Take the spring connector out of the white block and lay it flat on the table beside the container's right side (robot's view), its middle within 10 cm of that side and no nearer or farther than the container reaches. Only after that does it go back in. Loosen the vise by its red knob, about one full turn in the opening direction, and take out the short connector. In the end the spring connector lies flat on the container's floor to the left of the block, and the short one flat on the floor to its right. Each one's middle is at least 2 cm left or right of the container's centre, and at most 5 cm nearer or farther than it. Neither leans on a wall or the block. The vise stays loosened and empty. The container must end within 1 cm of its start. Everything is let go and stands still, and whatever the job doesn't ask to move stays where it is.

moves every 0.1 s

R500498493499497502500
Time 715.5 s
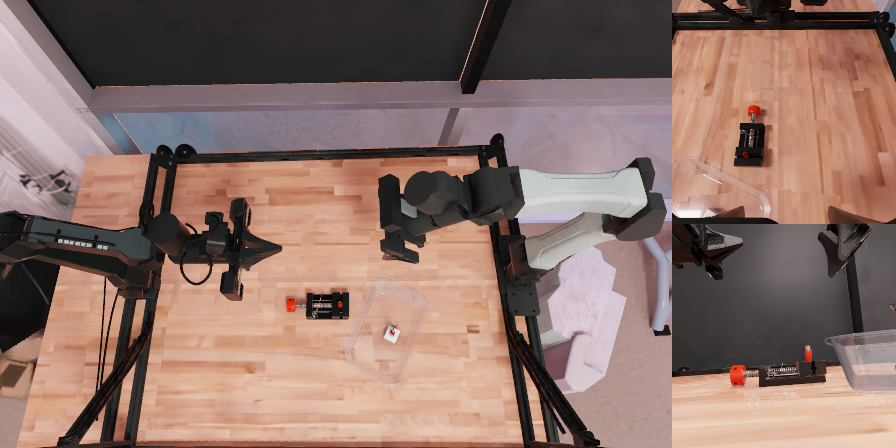C566 R519708333428570501501500600073

R500496486499495505500
R507503470498489507500
R515515455498484507500
R524533445498480504500
R527543441498479501500
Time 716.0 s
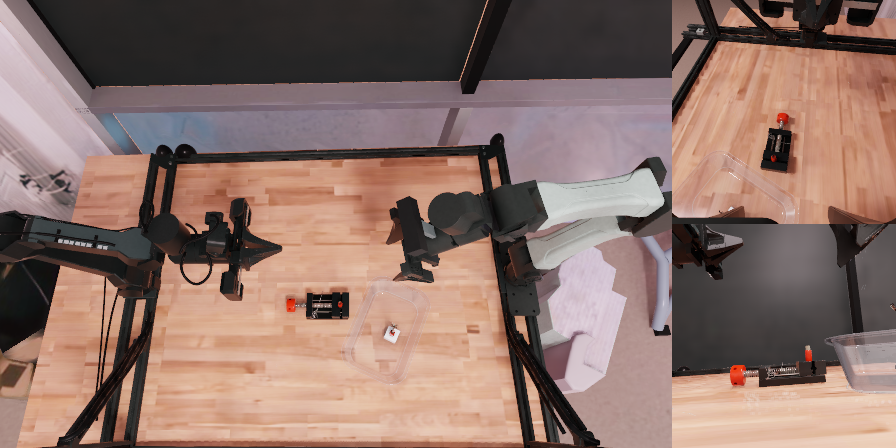C566 R523709319422561488484499599073

R526543440498478502500
R524540439497479503500
R524545452497483505500
R524552465496487506500
R522556487497494504500
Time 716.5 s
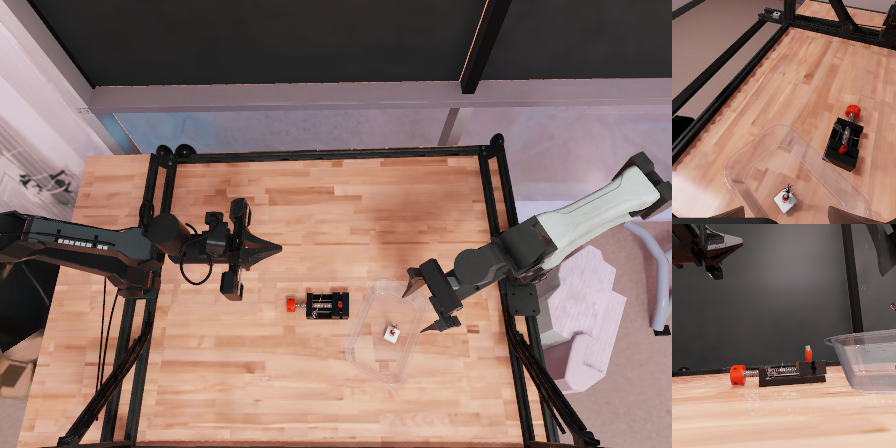C566 R534726299426557465458500591073

R518554500498498502500
R512542506499500501500
R510534506500501499500
R507523504
R505517503
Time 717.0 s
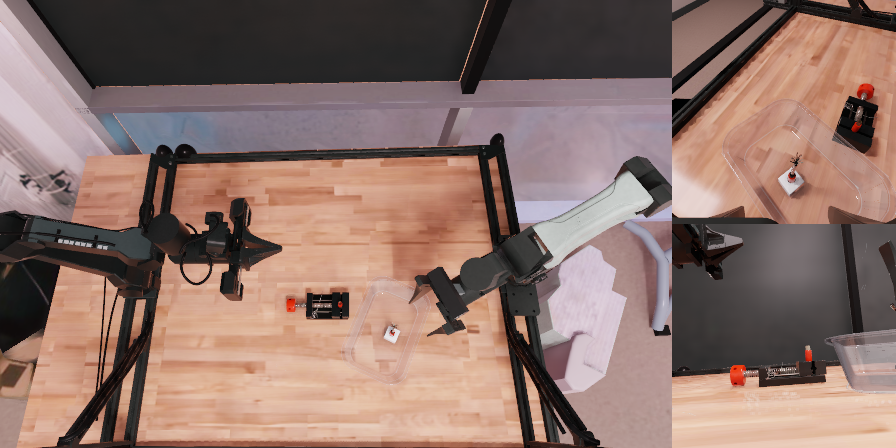C566 R538738300425556464457501590073

R505514503
R505515503501501497500
R507517504501501496500
R507518504502501495500
R507516504502501496500
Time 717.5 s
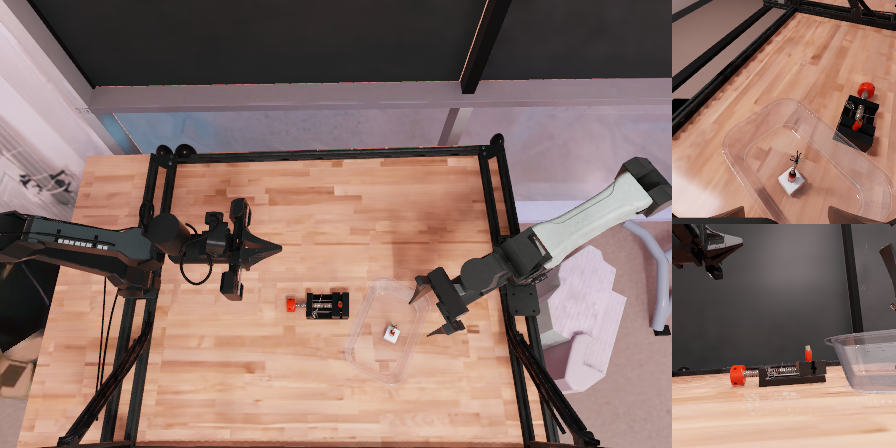C566 R539739300425556464457501590073

R504510502501500497500
R502506502
R501503501
R501502500
R501502500
R501502500
R501502500
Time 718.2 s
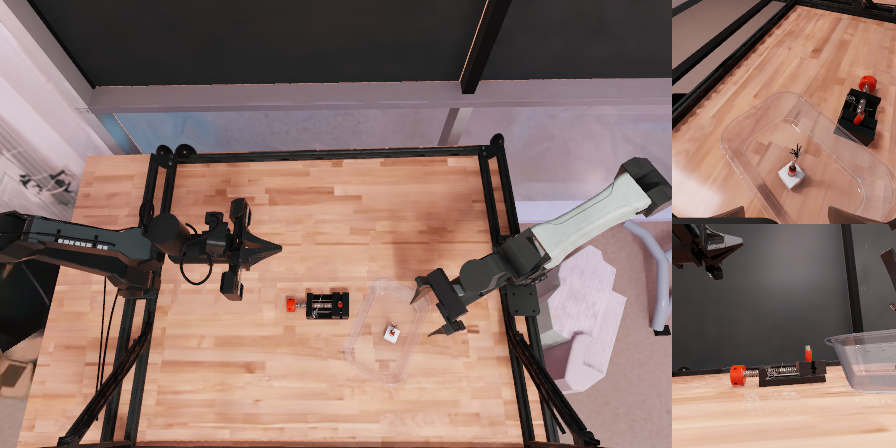C566 R539741301426557464457501590073

hold
hold
hold
R493501498499501502463
R485502496498501505463
R473505492497502508475
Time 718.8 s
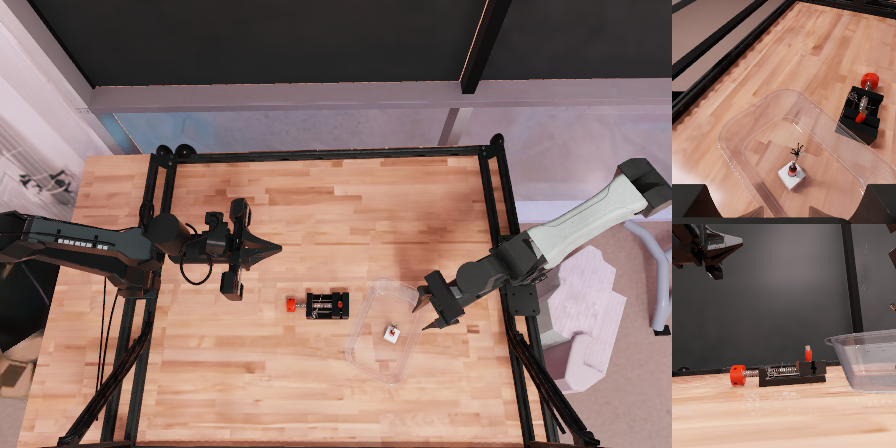C566 R538744300427558464457501590032

R463505489495502511500
R462503489494502512509
R465499489494502513500
R471497489494501512500
R475499490495501511500
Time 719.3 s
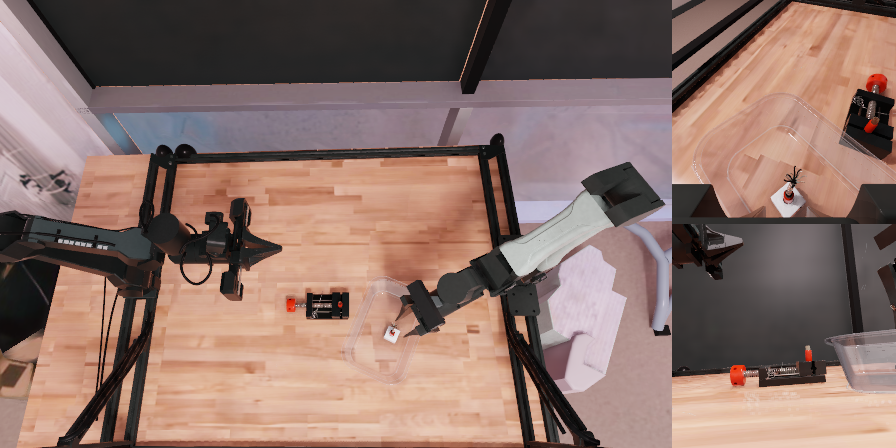C566 R529752298424554465459501591035

R482499493496501508500
R487498496497501506500
R490493497498500506500
R492491497498500505500
R494493498498500504500
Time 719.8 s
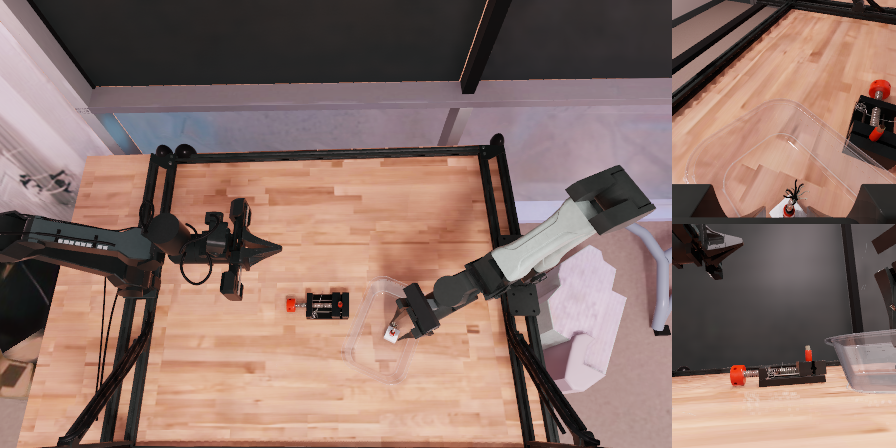C566 R527753296422551464459501591035

R495495499499500503500
R495495499499500503500
R496496500
R496496500
R497497500
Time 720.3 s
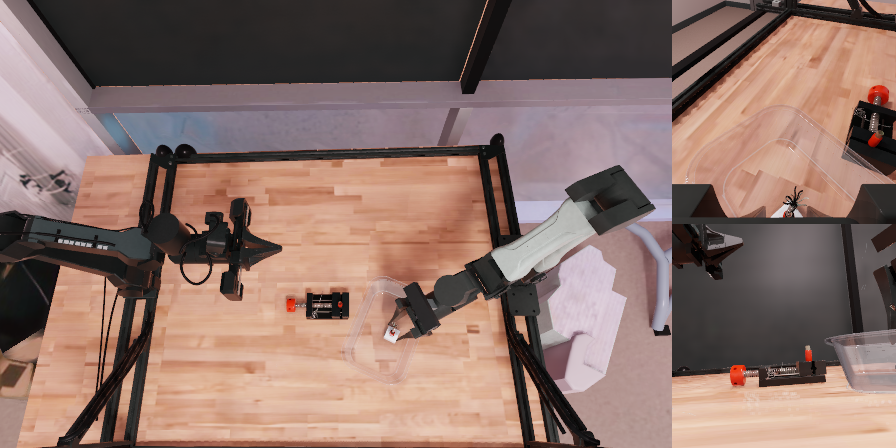C566 R526752296421549464459501591035

R499499501
hold
hold
hold
hold
R500501500500500499464
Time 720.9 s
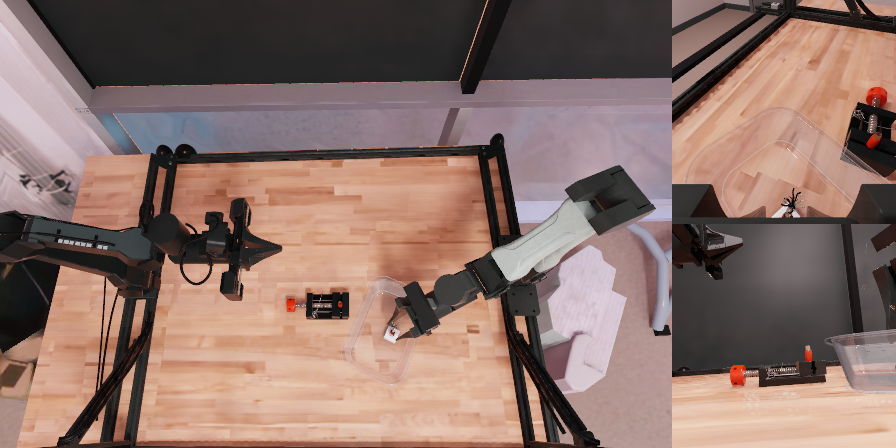C566 R525752296420549464459501591029

R501501500501500499464
R500495500501500499477
R499489499
R500485500
R501481500501500498500
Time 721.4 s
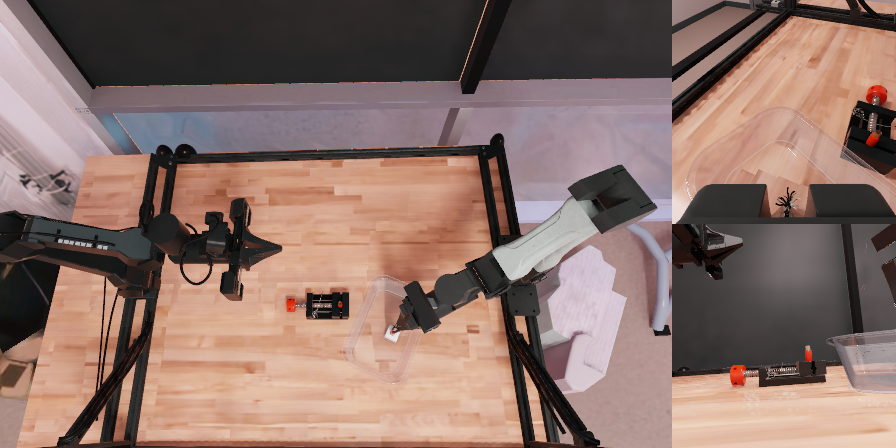C566 R526752296421549464459501591003

R501471500
R501462500
R502461505502503495497
R504464511503505491497
R509481526506512479497
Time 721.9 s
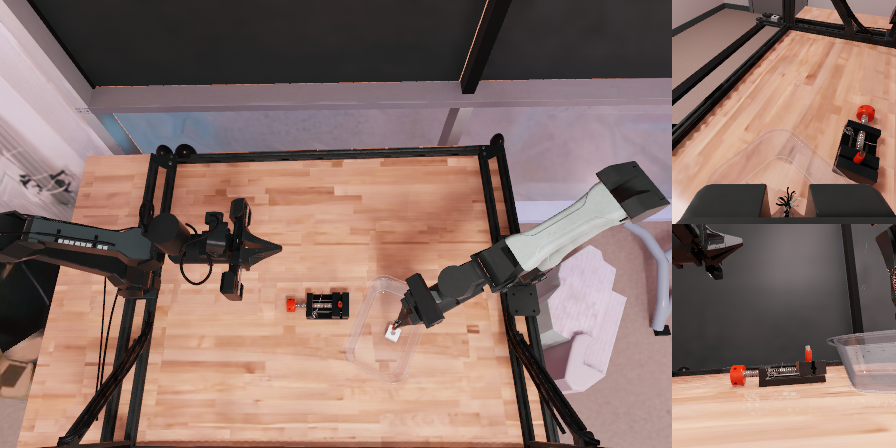C566 R525740296421550464459501591003

R515496541509518470497
R520502550511522461497
R524504553511524455497
R525506552509523452497
R527507550506521452497
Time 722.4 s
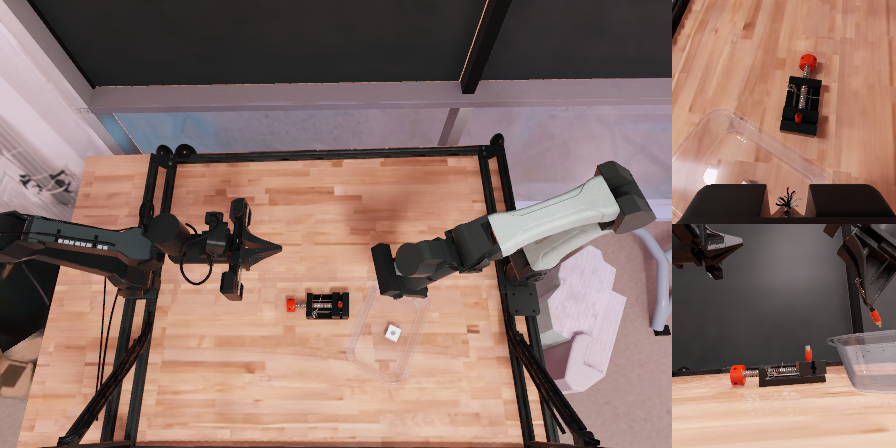C566 R525735315443582490488504599003

R529515548502519452497
R530520544498518452497
R528522539496517455497
R524519534495515458497
R519512529495513463497
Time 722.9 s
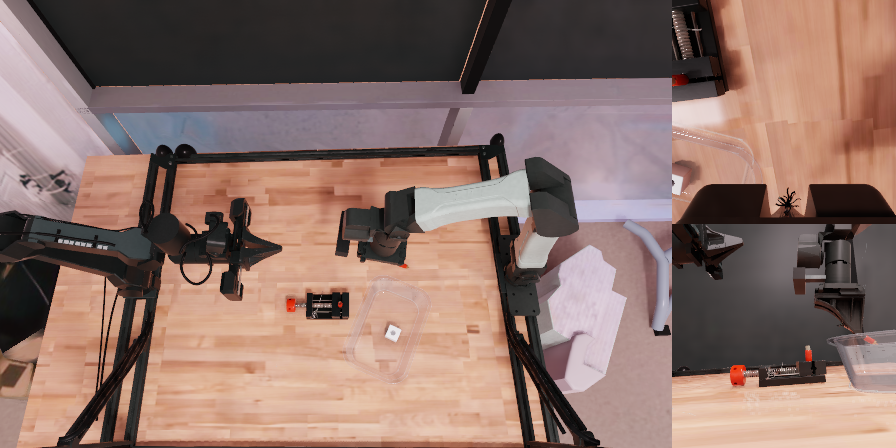C566 R530746335494600499517502598003

R514506526495512468497
R510505518496510475497
R507506512496507479497
R504512504496504484497
R499519501496502488497
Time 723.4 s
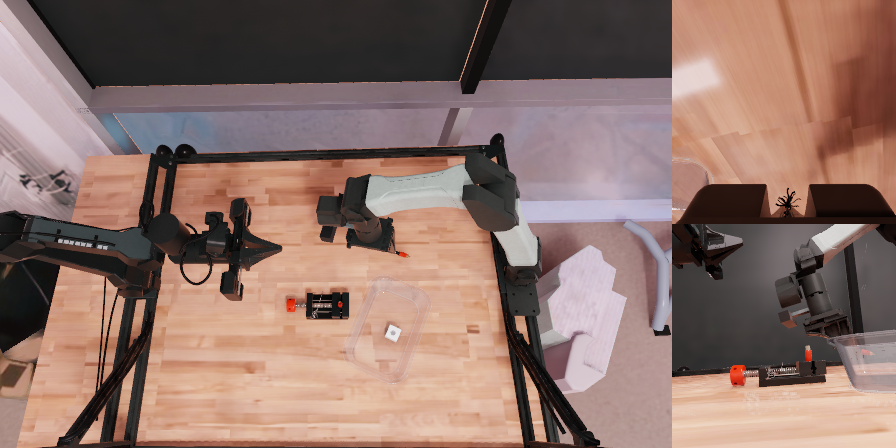C566 R530754343521598494529500596003

R500522498496502491497
R500523496496501492497
R499514496497501495497
R497507496498501497497
R494500496
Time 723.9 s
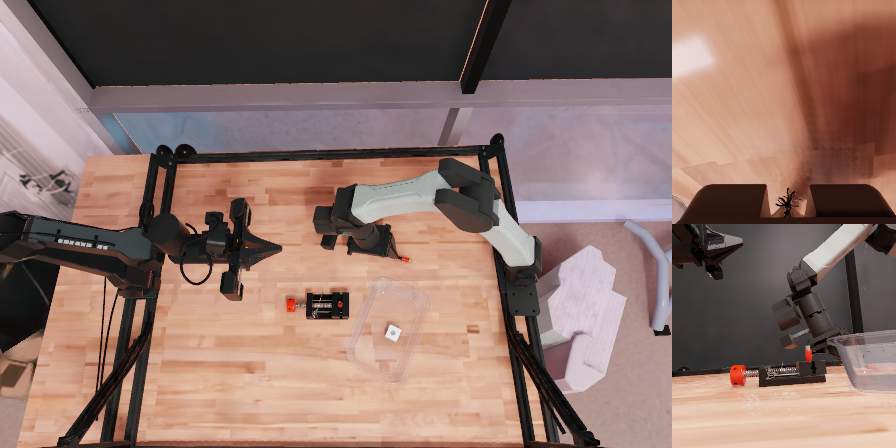C566 R533762343532595492529499596003

R493497497
R493497497
R493497497
R493497497
R495497496
R498498496
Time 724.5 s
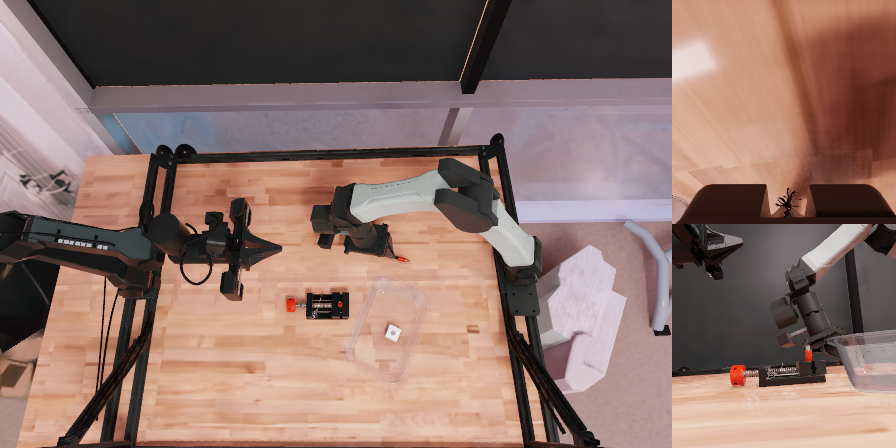C566 R531762343529595491529500596003

R501499497
R502499498
R503498499
R503498499
R502499499
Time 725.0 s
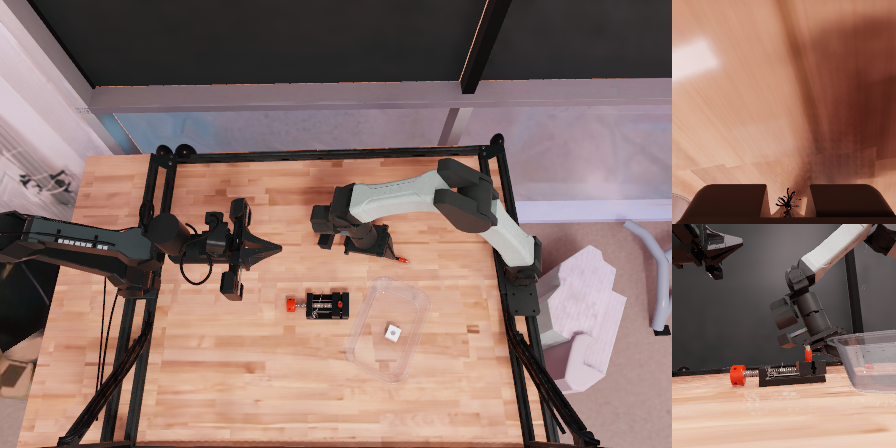C566 R531761343530595490530500595003

R501499500
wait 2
R499500501500499501519
R498501502501499501519
R497496503503497504517
R495491505506495507500
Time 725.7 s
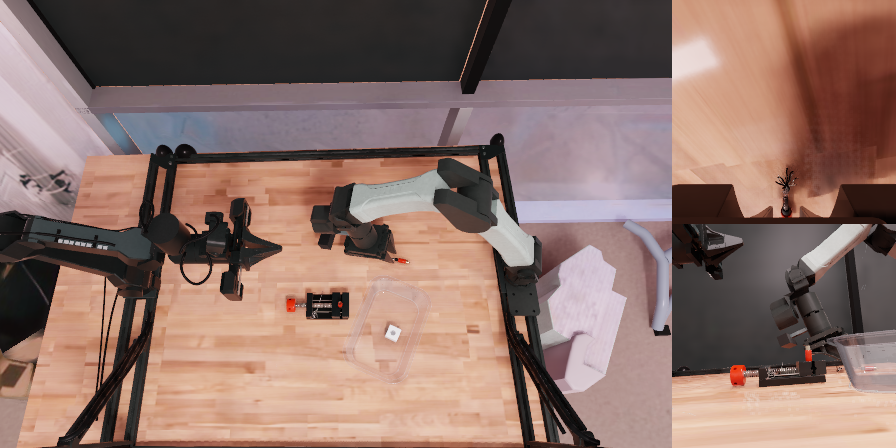C566 R531761343531595490530500595022

R495474507511491514500
R494458507516487521500
R484447501520484530532
R472445496521483537532
R457456487519483543521
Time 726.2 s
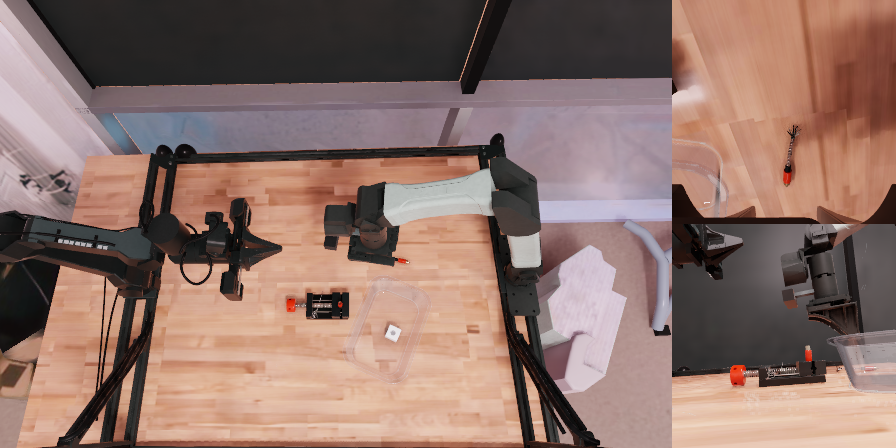C566 R529745340504600508518492598054

R448467481516484545500
R444471479515485547500
R442470479514486549500
R441474478517486546500
R438477475520487544500
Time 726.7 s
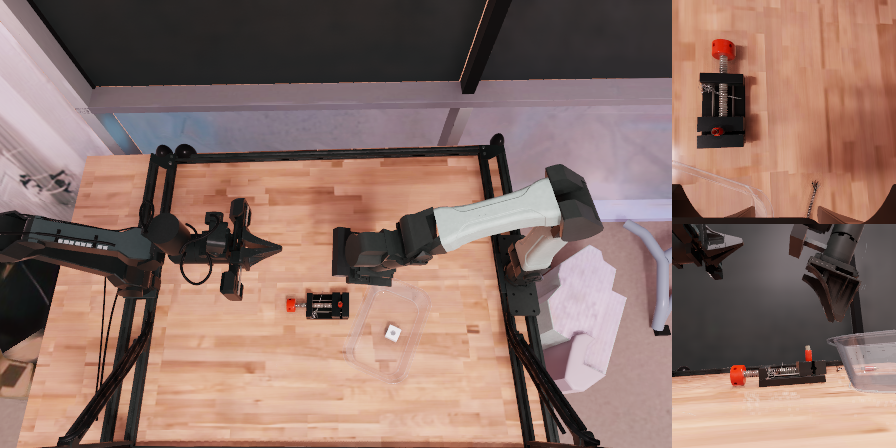C566 R513737329454587518503481598054

R433485469525490537500
R433490465528493530500
R436497466530496523500
R440502468531498518500
R445495473527500517500
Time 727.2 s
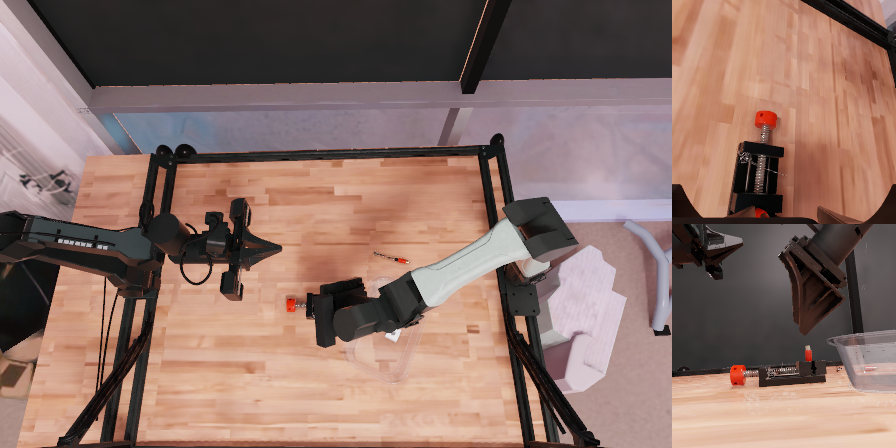C566 R495743315434568532495454588054

R449489476523500517500
R455493484516501515500
R460502491511501512500
R468513497506501509500
R474520499503501506500
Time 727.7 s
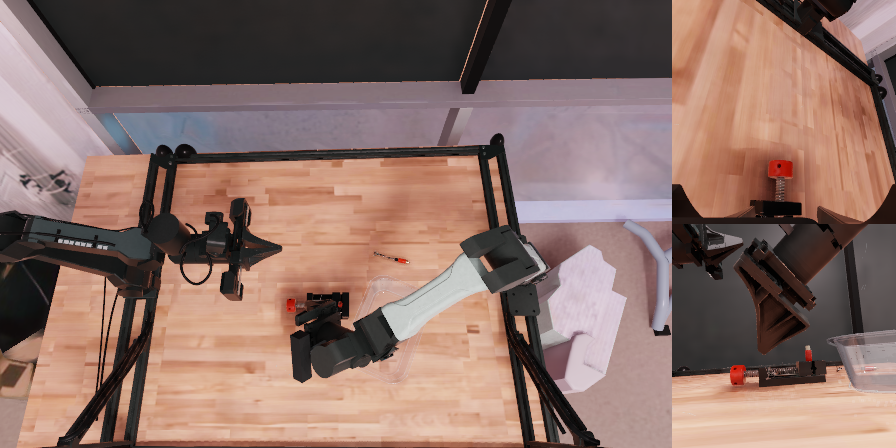C566 R479750307427555541497438578054

R483514502502501505500
R488506502502501505500
R489496503501502506500
R490493503501502506500
R492494504501502505500
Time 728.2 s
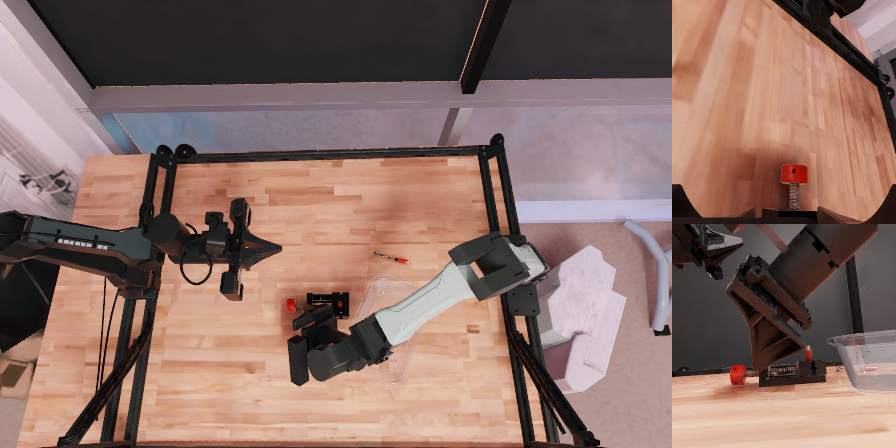C566 R477754307427555541496437578054

R492494504501502505500
R492494504502502505500
R492494504502502505500
R493495504502502504500
R495496504501501503500
R497497503
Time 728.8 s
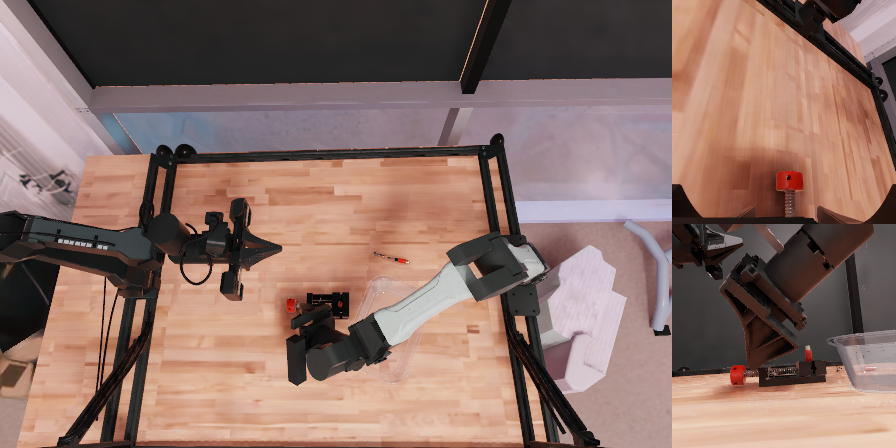C566 R475753307426552542500436577054

R499497501
hold
hold
R502501499
R502501499
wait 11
R493503502500500499485
R485505504500499499485
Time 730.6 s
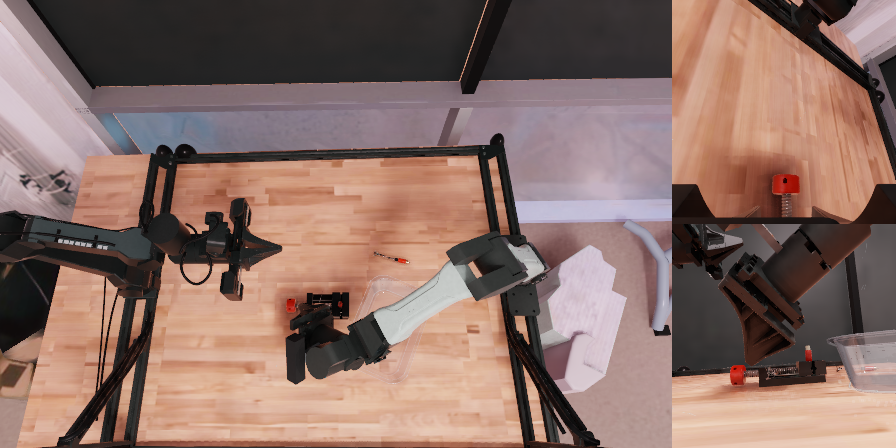C566 R475753308425551543501436577038

R477508505500499500495
R471510507499499500507
R475513508
R481513507
R487512504
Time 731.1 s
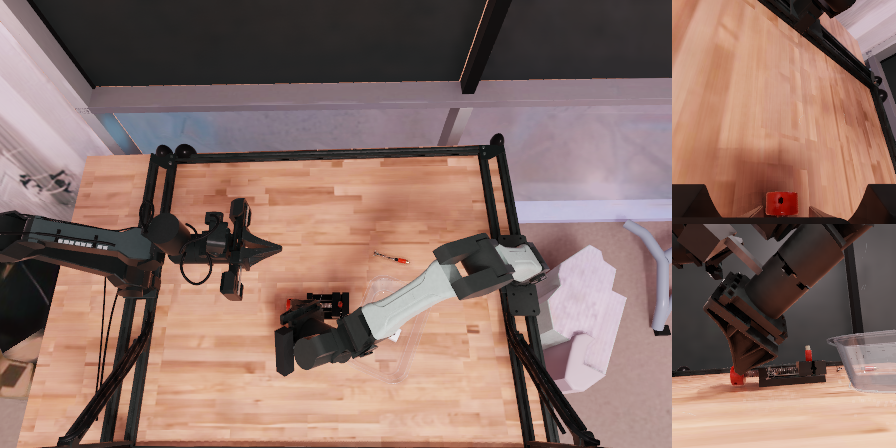C566 R470756312426551544501435576040

R489511503498498501500
R492512503
R496514504
R497514503
R499514502
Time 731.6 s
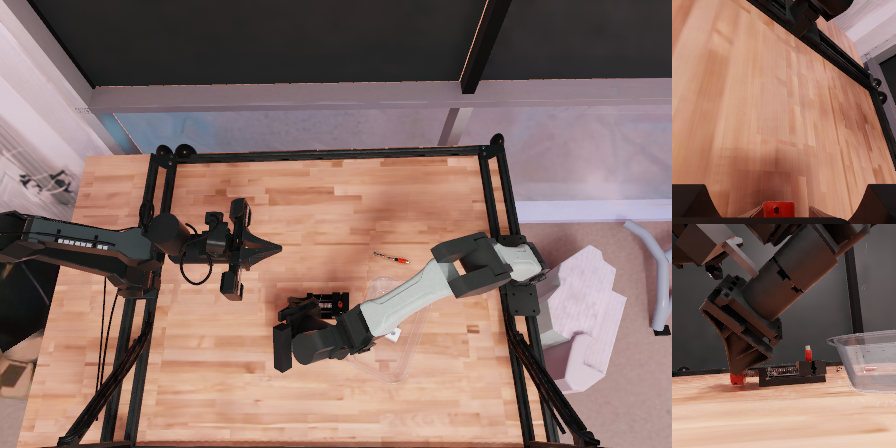C566 R468756314425550544502436577040

R499513501
R499513501
R499513501
R498512501
R499512501
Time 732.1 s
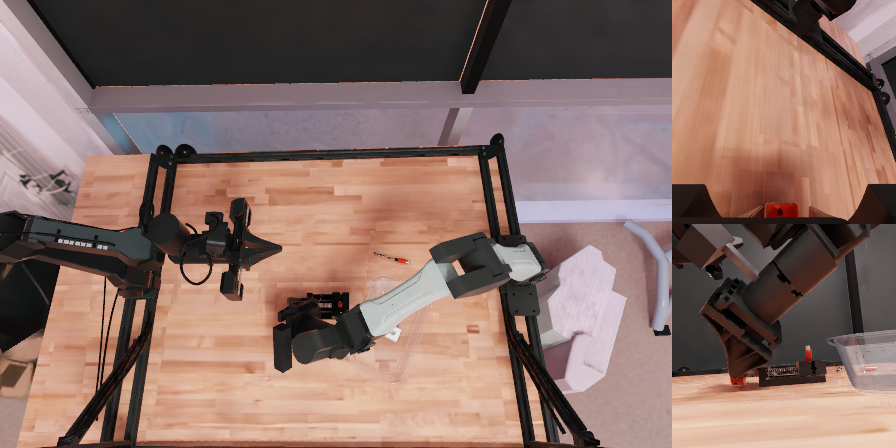C566 R468758314425551543501437577040

R500509501
R500504500
hold
R499498499
R499498499
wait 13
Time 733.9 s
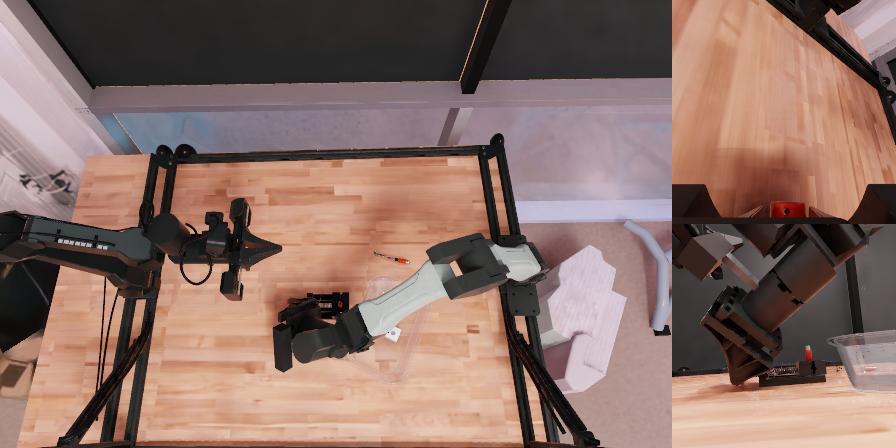C566 R468760314426552542500437577040

R500499499500500500460
R500501498500500499460
R501502496491499499471
R501502494483499498471
R499498492468499499471
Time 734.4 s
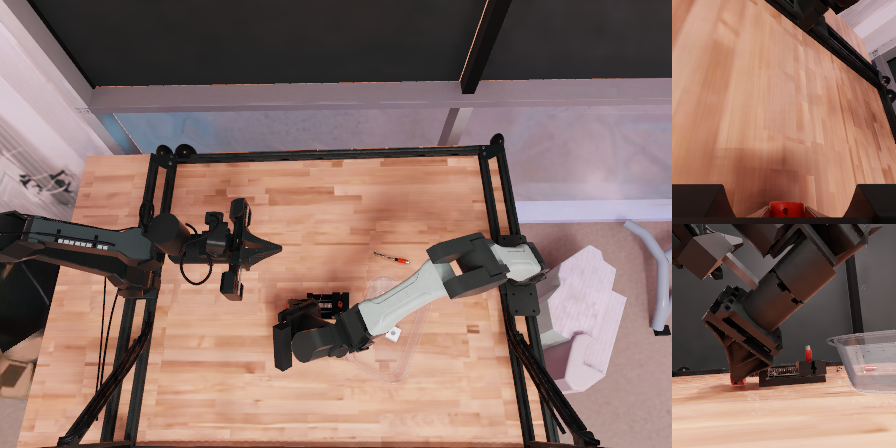C566 R468760314426553541500439579029

R497494489454498501490
R497491488442497501490
R497487487434497502490
R499488489430497501490
R500489490429497501490
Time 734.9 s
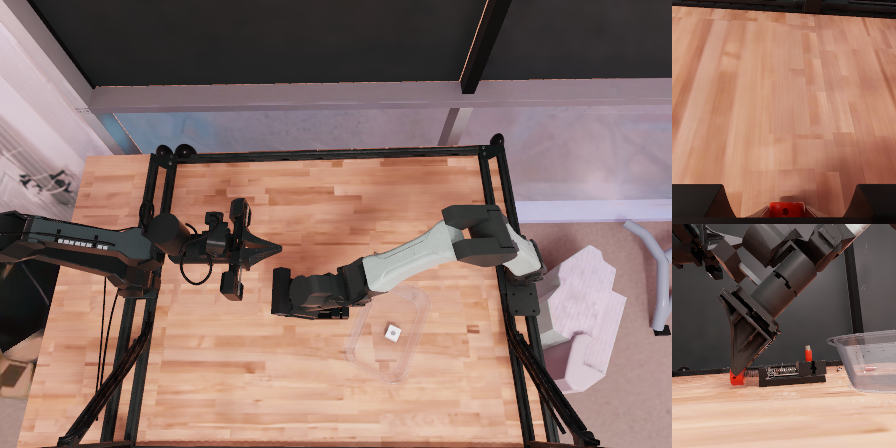C566 R468760314426567506502493600029

R502491492431498501490
R503492494435498501490
R503494496442499501490
R504495498448500500490
R502498500462501500490
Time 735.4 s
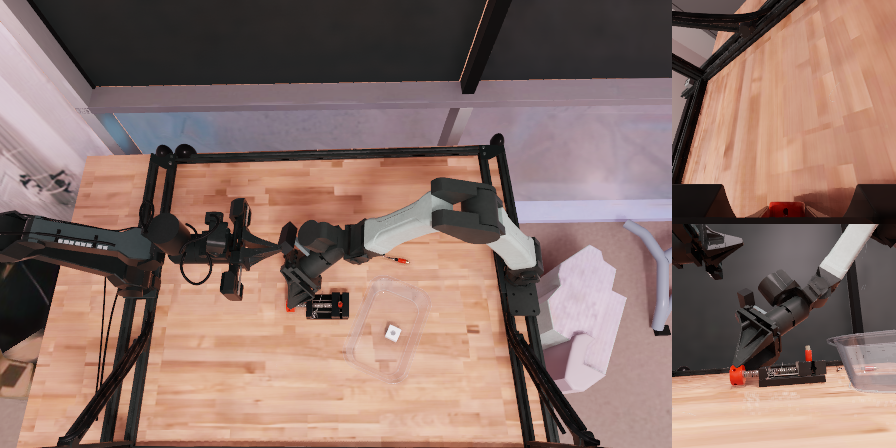C566 R468760314424549457502568574029

R501500502474502500490
R500500501485502500490
R501500501492503500490
R500500502496503500514
R499501503498504500511
